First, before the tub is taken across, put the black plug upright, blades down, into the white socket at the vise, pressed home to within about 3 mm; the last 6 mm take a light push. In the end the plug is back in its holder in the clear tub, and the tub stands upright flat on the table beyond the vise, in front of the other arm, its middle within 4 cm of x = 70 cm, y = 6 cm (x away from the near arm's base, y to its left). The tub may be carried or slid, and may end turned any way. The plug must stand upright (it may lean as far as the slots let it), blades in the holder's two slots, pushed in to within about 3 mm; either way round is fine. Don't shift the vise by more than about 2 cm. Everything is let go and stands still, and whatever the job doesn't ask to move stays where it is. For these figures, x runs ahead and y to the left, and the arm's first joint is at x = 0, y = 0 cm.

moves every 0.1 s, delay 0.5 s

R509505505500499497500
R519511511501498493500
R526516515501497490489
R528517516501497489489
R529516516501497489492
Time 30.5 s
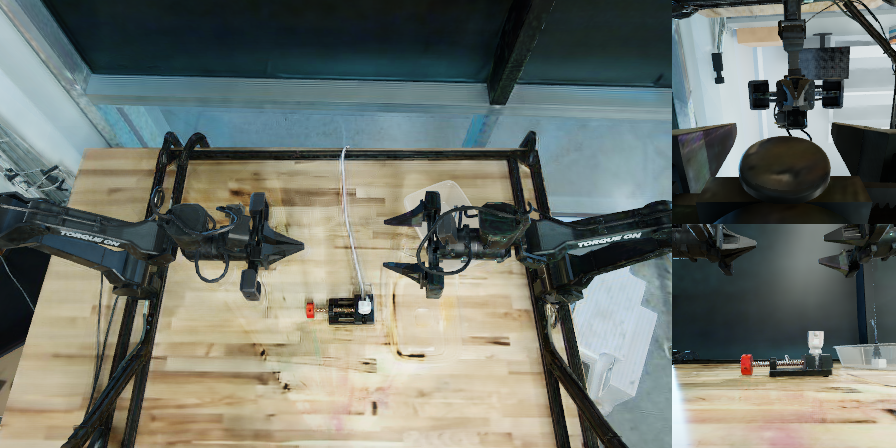C564 R518685329401510507493496400080

R529517516501497489491
R529517517501497489492
R529516516501497489495
R518509509501498494500
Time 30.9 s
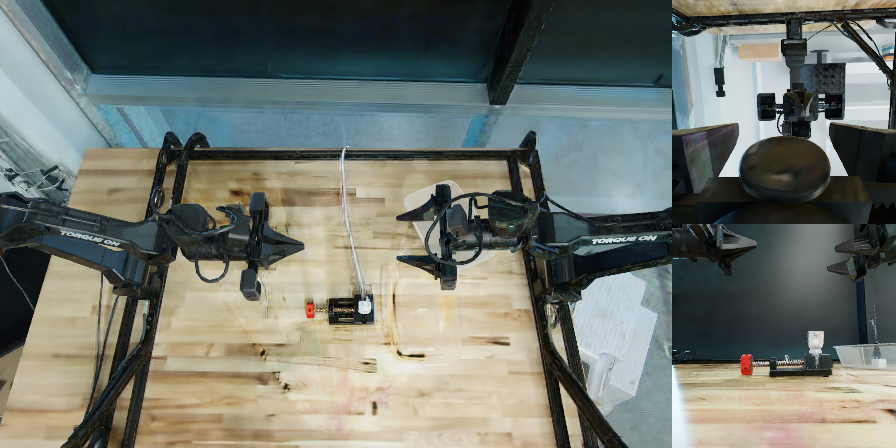C564 R526689334402519504495497400074

R518509509501498494492
R524513514501498491492
R530517517501497489495
R518510509501497494500
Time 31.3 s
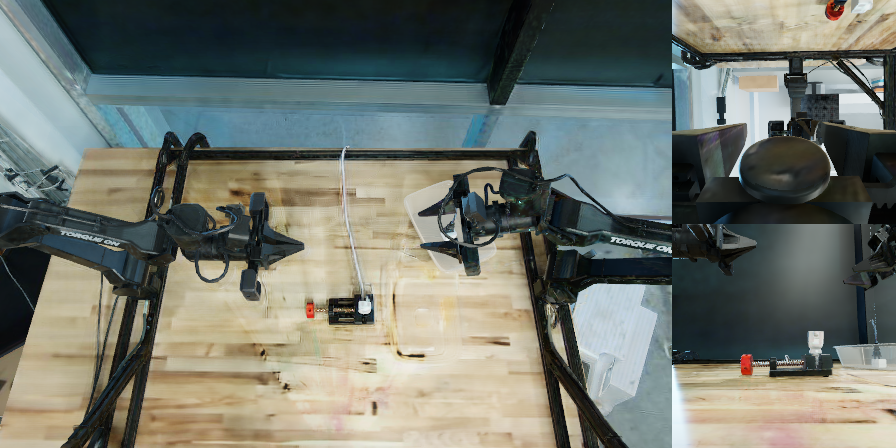C564 R538696341406534501499498400062

R517510510500498494492
R523513513500498491492
R530517517501497489495
R518510509501497494500
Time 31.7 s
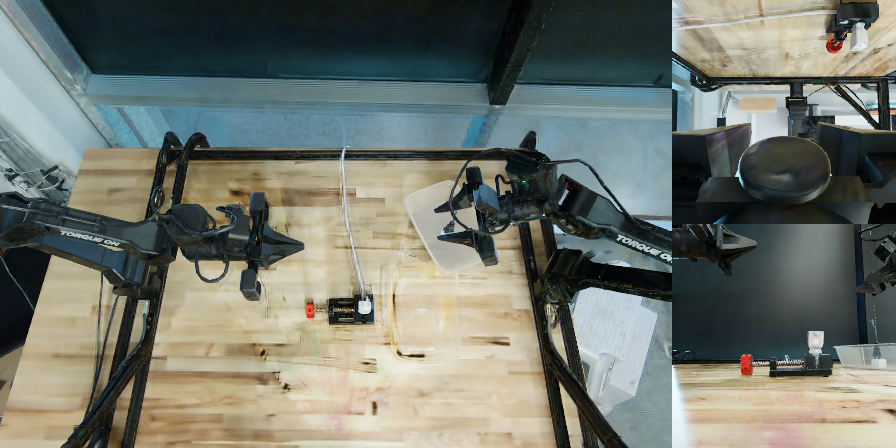C564 R547700346410544498501499400055

R518509510500498494492
R523513513500498491492
R530517517501497489494
R526521515501497489500
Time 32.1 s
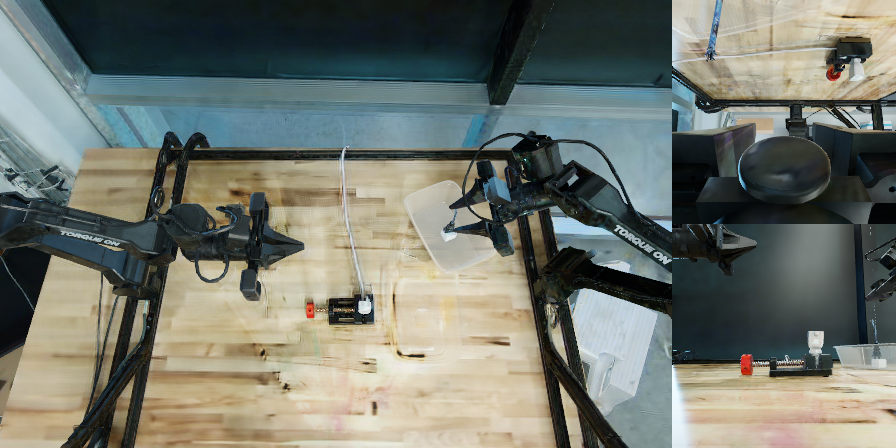C564 R556705351416553496505499400047

R523525516501497489500
R519524513501498490500
R509525510501498492500
R500525505501498493500
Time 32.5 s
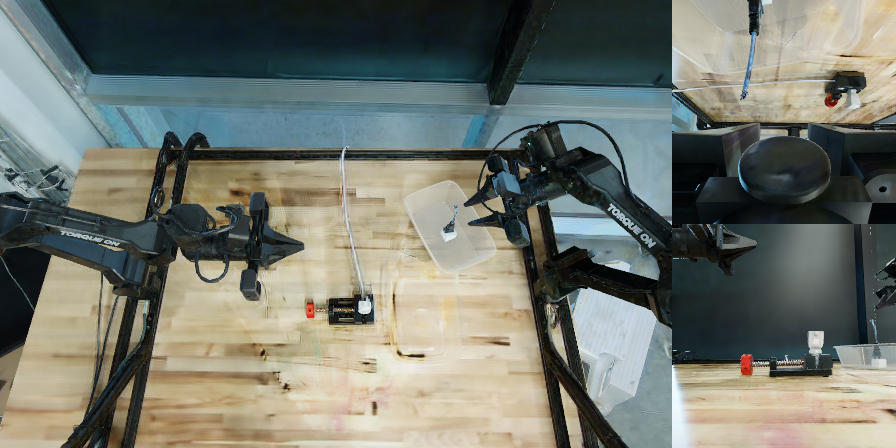C564 R565710356422562493508500400040

R496523503500499494500
R497518503500499495500
R499511501
R497508500
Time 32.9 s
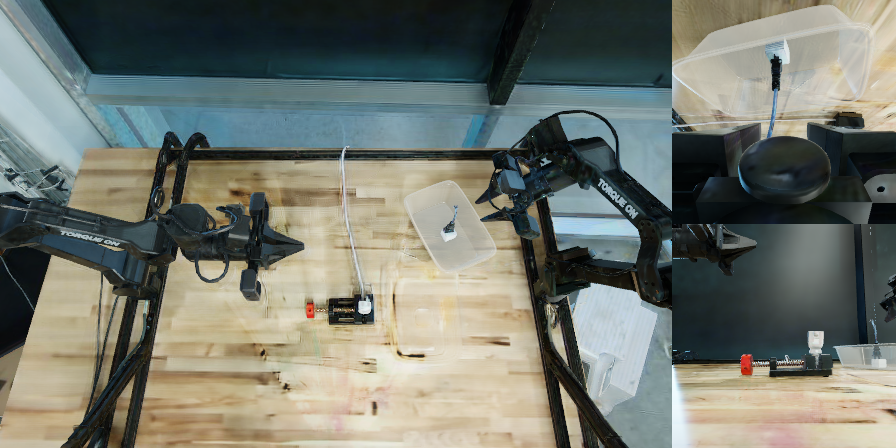C564 R573719361432572492512500401039

R495508499
R495508499
R496507499
R497506500
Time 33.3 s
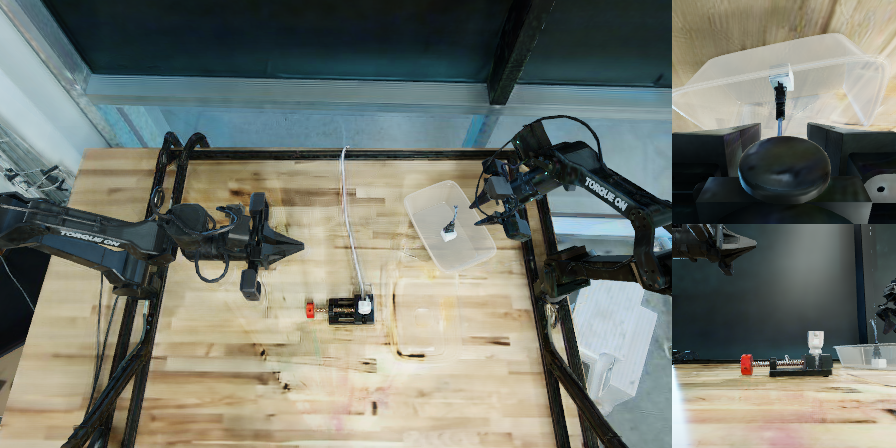C564 R572727363437577491514500401039

R497506500
R497506499
R497506499
R498503500
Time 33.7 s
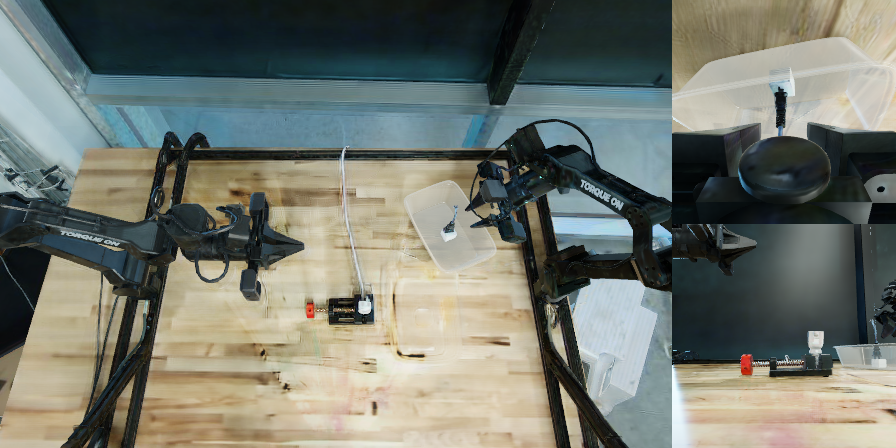C564 R571729362438578491515500401039

hold
hold
hold
hold
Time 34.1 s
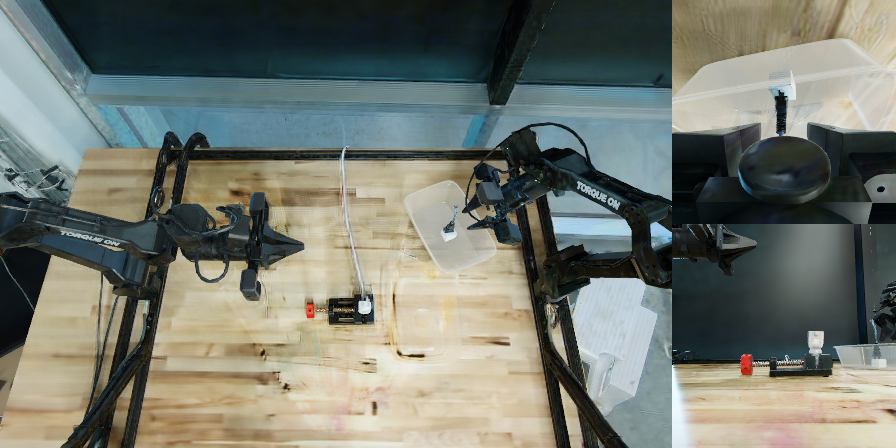C564 R569732362438578491515500401039

R493507499
R486515499501501500500
R485516499501501500492
R488514500501500500492
R491513499500500499488
R491512499500500500492
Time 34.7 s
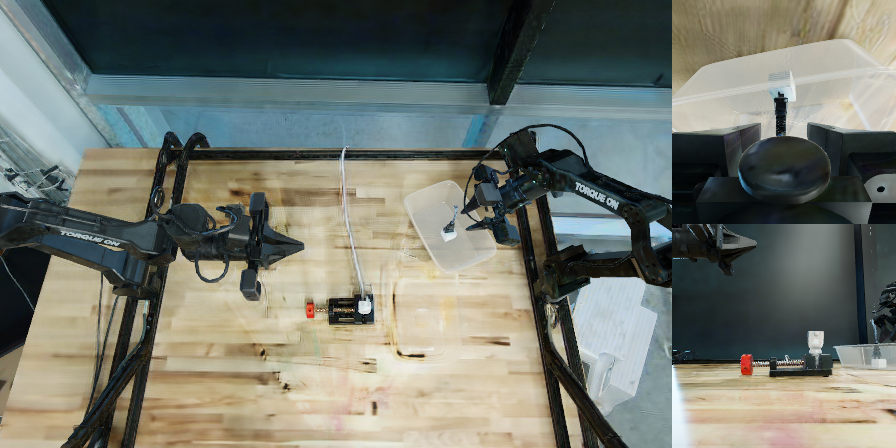C564 R569733362438578490515500401039

R494508499500501500471
R498503500500500500475
R500501499500500500487
R500500500500500500488
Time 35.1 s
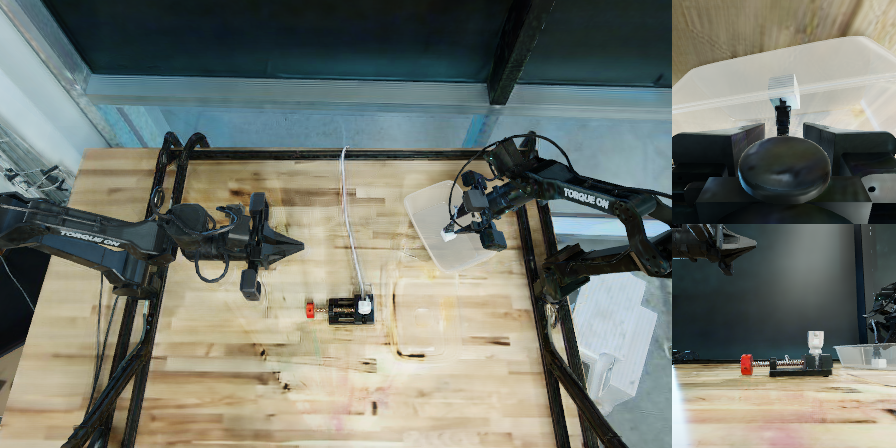C564 R563738362438578492514501401030

R501500499500500500488
R500500500500500500488
R500494500
R500486500
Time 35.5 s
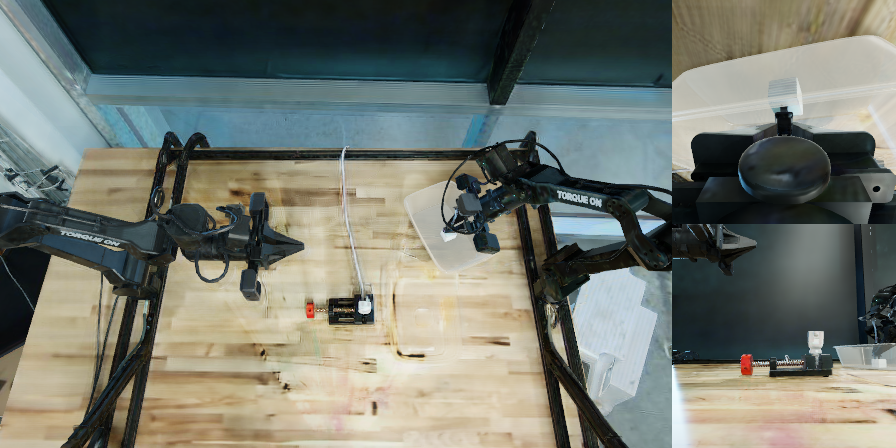C564 R561741362438578492514501401012

R498480499
R497478496
R491470491500501500490
R487463488500503500490
R481469482
R478479479499502501490
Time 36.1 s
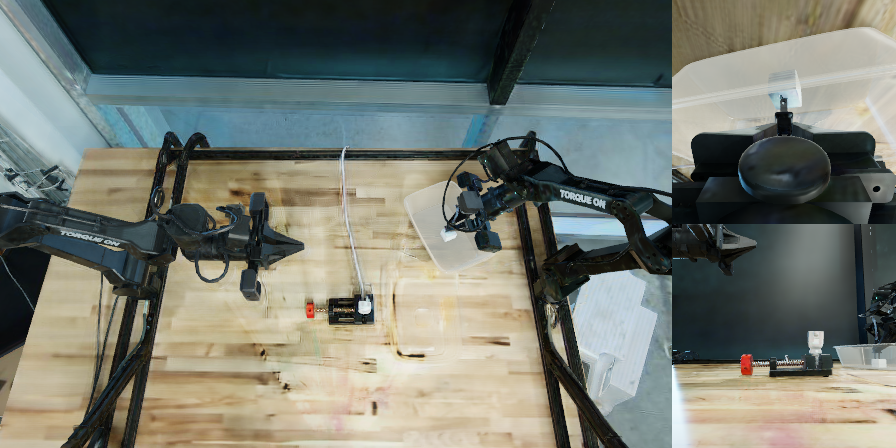C564 R561738362438578492514501401012

R481487481
R480492481500502501490
R476497477500503500490
R473498475
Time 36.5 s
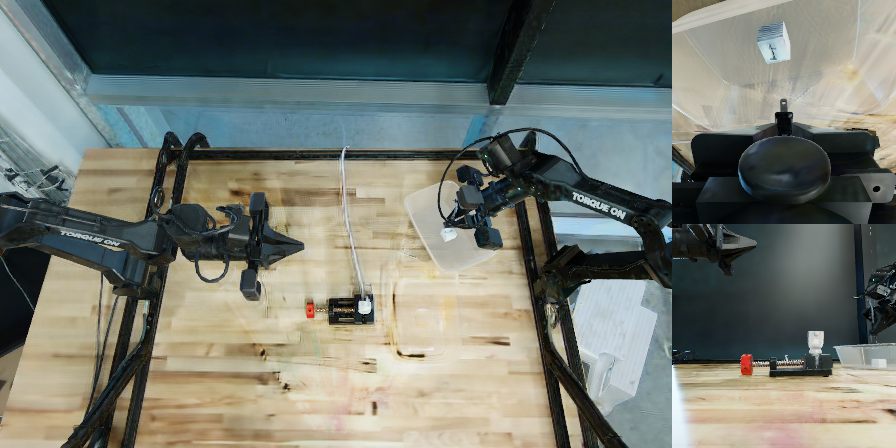C564 R557726358438578493512501401012

R474499475499502501490
R473498475499502501490
R474499475
R473499475500502501490
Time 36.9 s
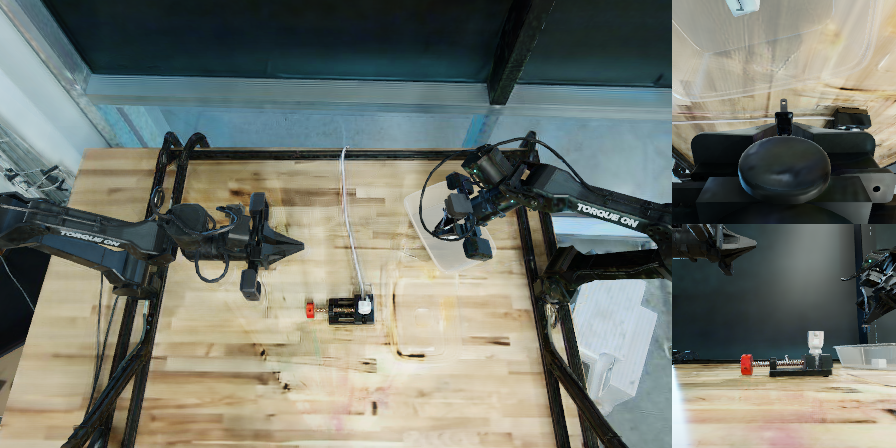C564 R549721349438578494510500401012

R473499475500503501490
R474499475
R473498475499502500490
R473499474499502500490
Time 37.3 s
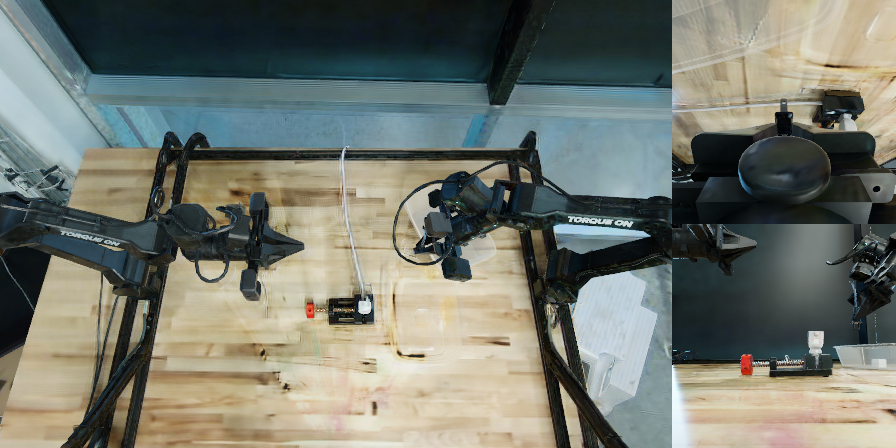C564 R538721339438578495507499400012

R474499475
R484499485500502501490
R487499488
R486500488500502501490
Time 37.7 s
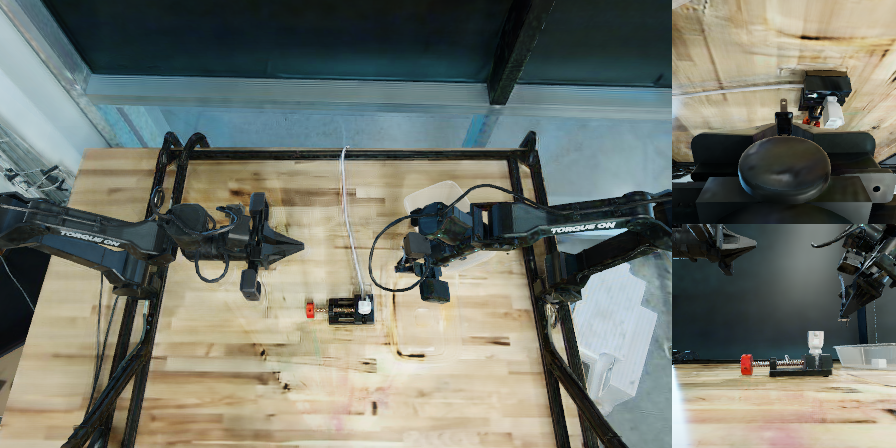C564 R527721329438578497504500400012

R486499486
R489499489
R491499492
R493502494
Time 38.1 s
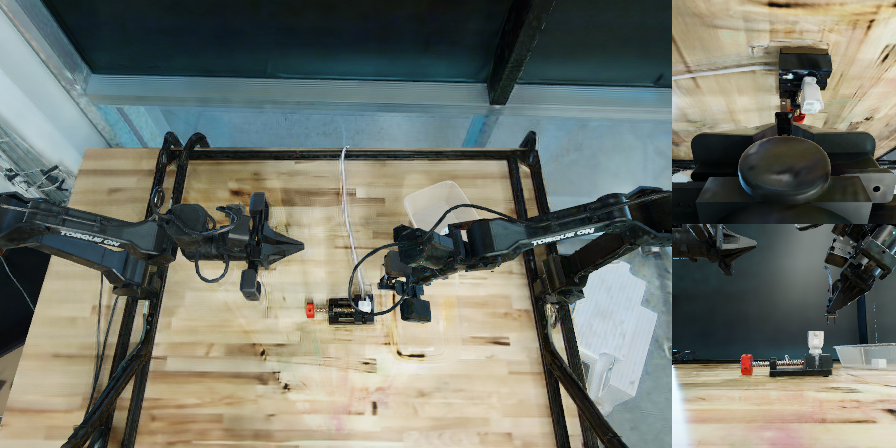C564 R519721321438578498503499400012

R495504496499501500490
R496504497
R496503496
R496502496
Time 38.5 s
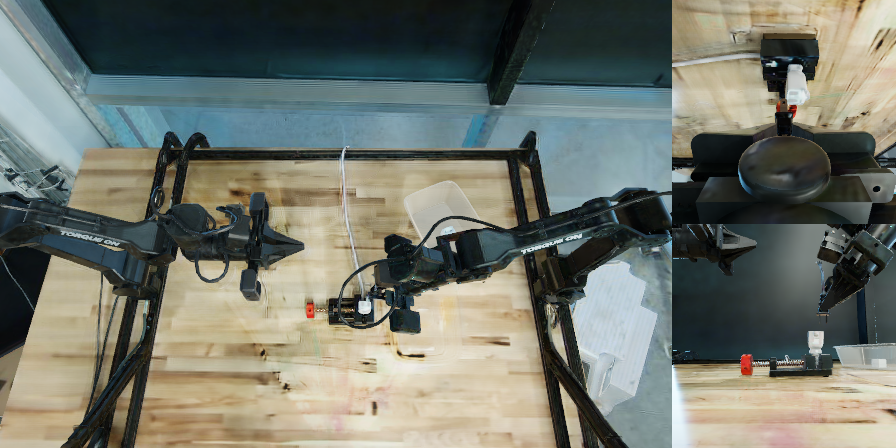C564 R514721316437578499501500400012

R496503496
R496503497
R498501499
hold
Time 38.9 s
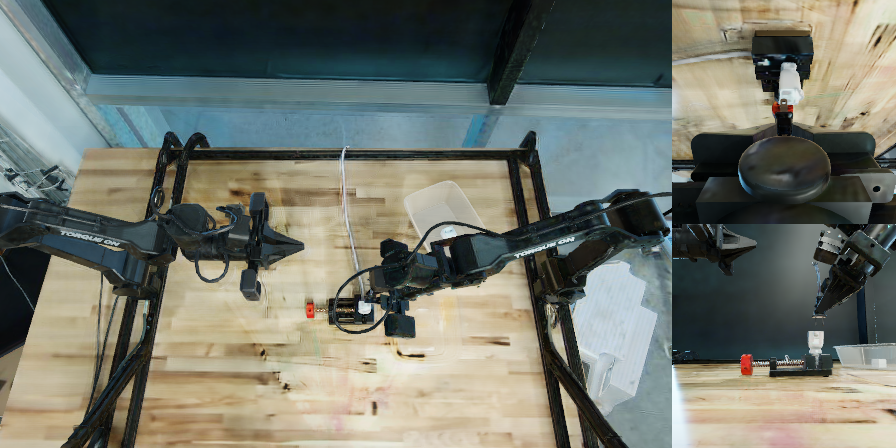C564 R512723315437578499501499400012

hold
hold
hold
hold
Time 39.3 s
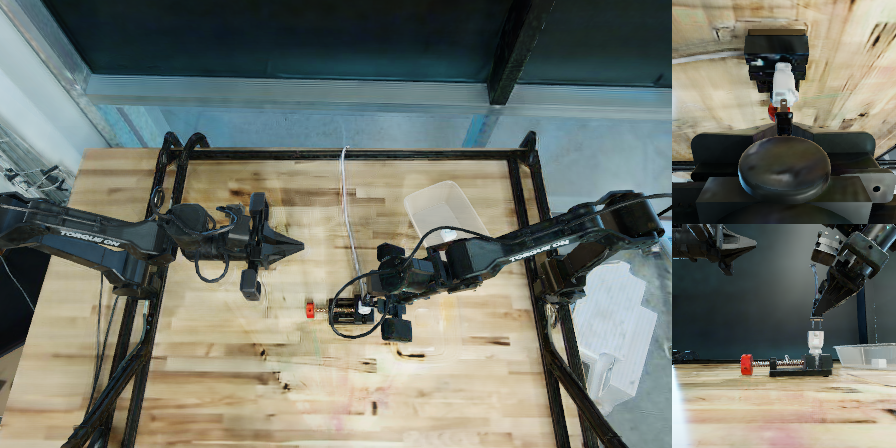C564 R511724314437578499501499400012

R499502500
R498503500
R499506500
R500508500
R500509500
R500507501
R500506500
R500506500
R500507500
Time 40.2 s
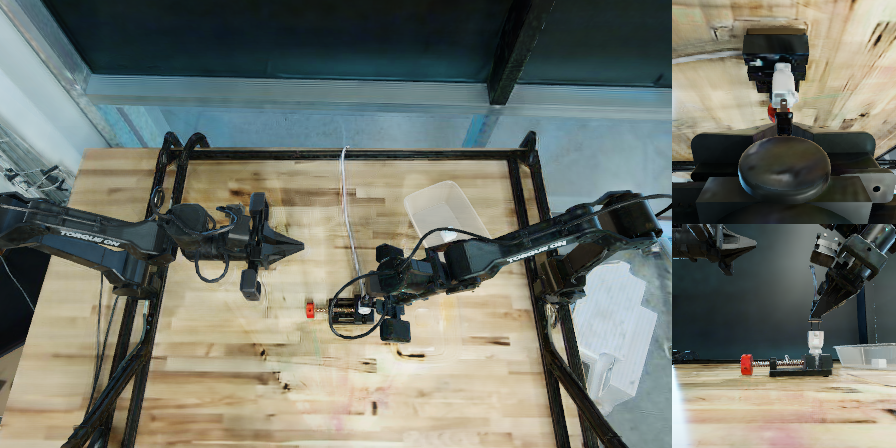C564 R510726313437578499501499400012

R500507500
R500505500
R501502500
hold
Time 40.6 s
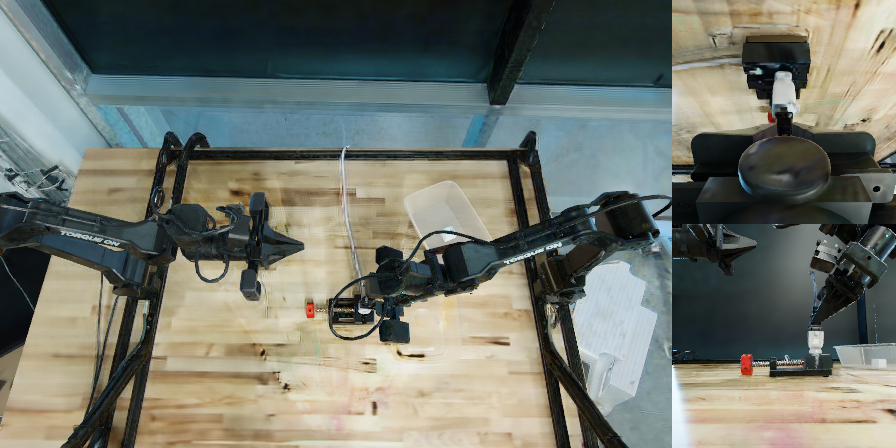C564 R510728314437578499500499400012

hold
hold
hold
hold
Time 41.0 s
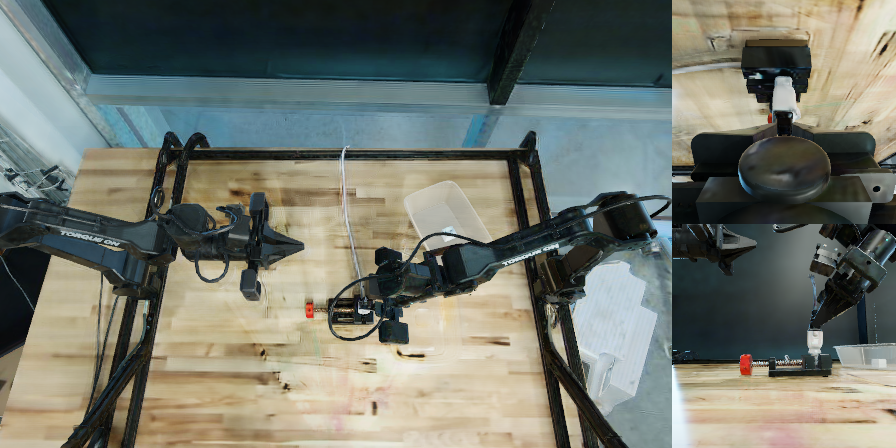C564 R510729314436577499500499400012

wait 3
R500499500500501500514
R500498500
R501499500500500500506
R499498500
R499498500
R498496500
R498497501
R499498500
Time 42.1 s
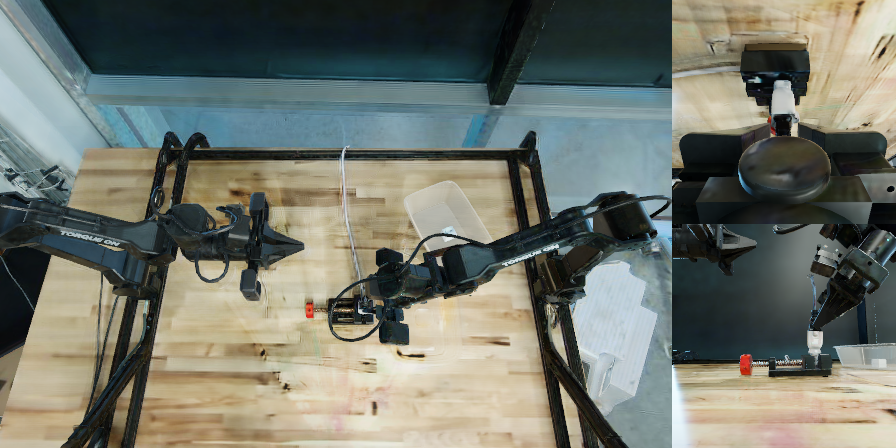C564 R510730313437578499500499400023

R500499500500500501479
R500499500500500500479
R500500500500500500488
R499499500500500500488
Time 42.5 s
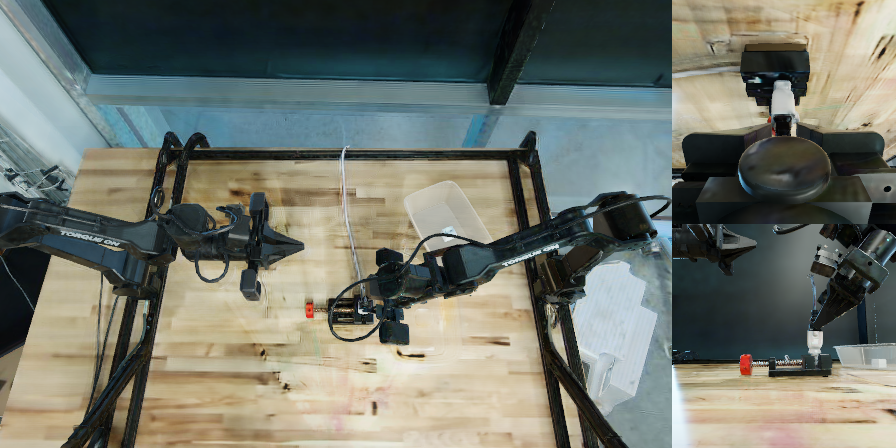C564 R510730313437578499500499400021

R500500500500500500488
R499494500
R500489500
R502482503
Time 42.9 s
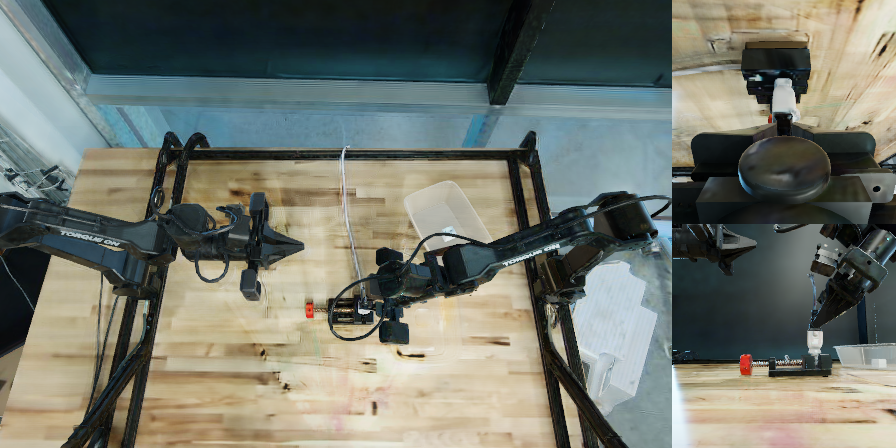C564 R510730314437577499500499400012

R506479505500499500490
R515486515500498499490
R523494522
R521499520500498500490
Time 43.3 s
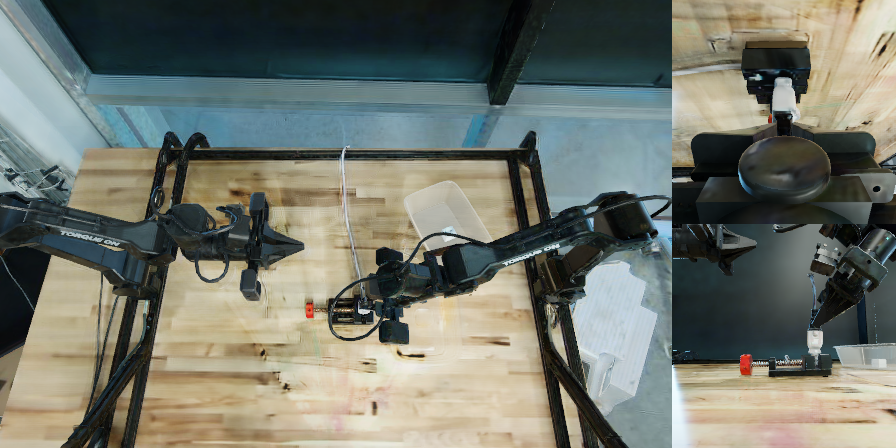C564 R510729314437578499500499400012

R521500520
R524500522500497500490
R527500526
R517501516
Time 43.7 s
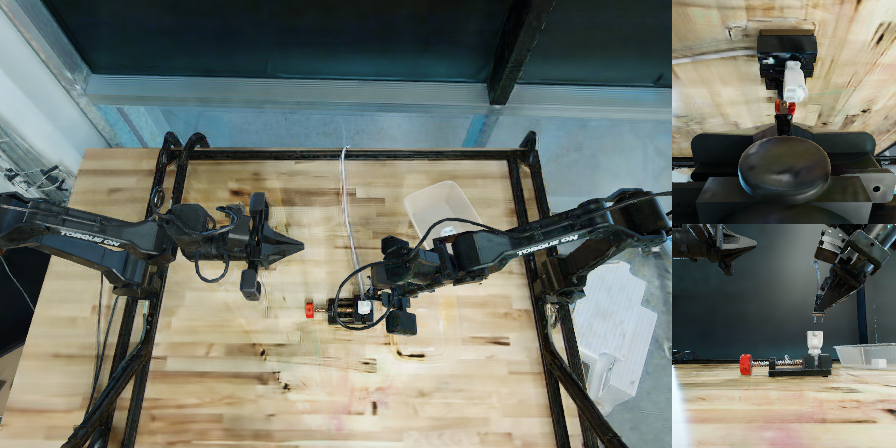C564 R514722318437577499501499400012

R517501515501498499490
R522500520
R527501526500498499490
R517501516
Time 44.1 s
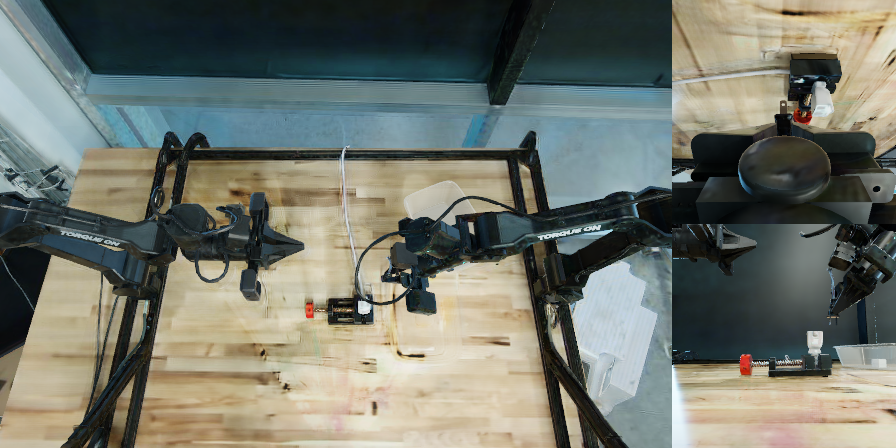C564 R523721327436577497503499400012

R517501516500498500490
R522501520
R528502525500498499490
R518501515
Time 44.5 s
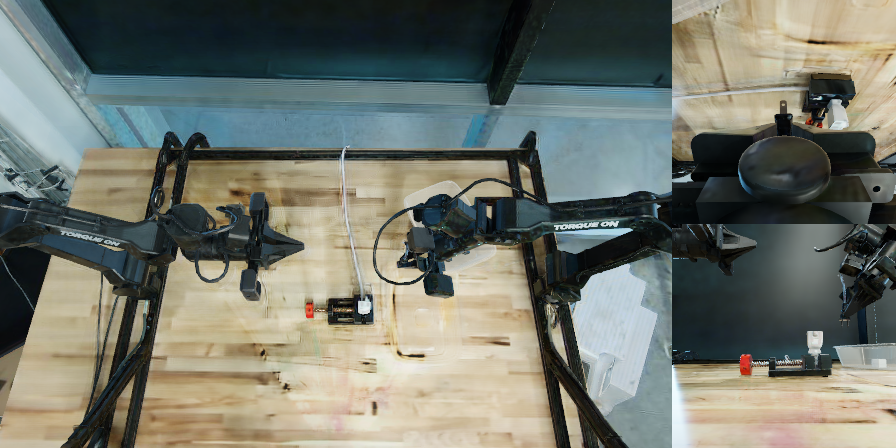C564 R532721334437578496506499400012

R517501516500498500490
R522501520500497500490
R528502525
R517501515
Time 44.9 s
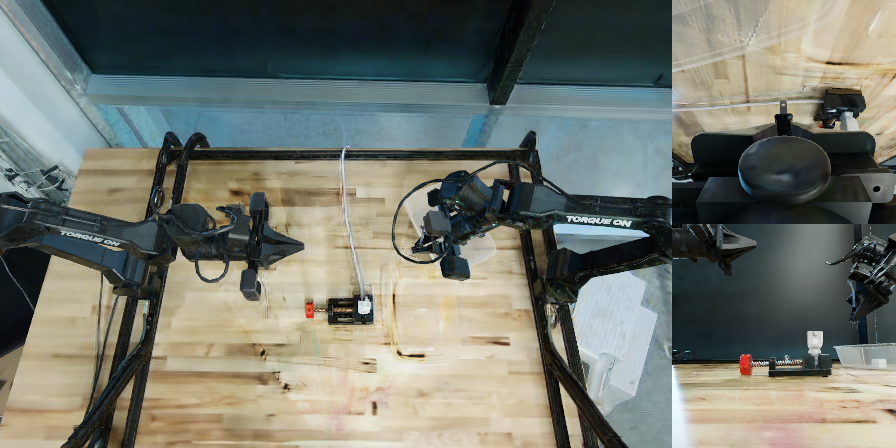C564 R540721342437578494508499400012

R516507515500499500490
R520513518500498499490
R521515518500497499490
R514517512
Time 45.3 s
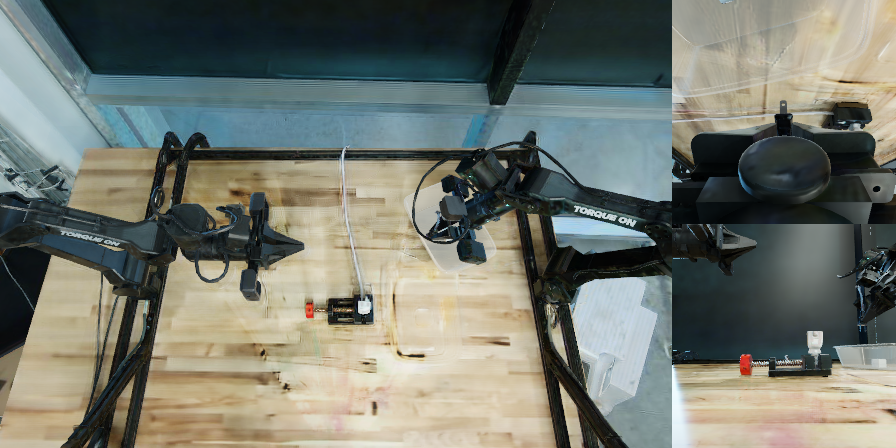C564 R549721350438578493510499401012

R509518509
R507518506500499500490
R506514505
R505510504
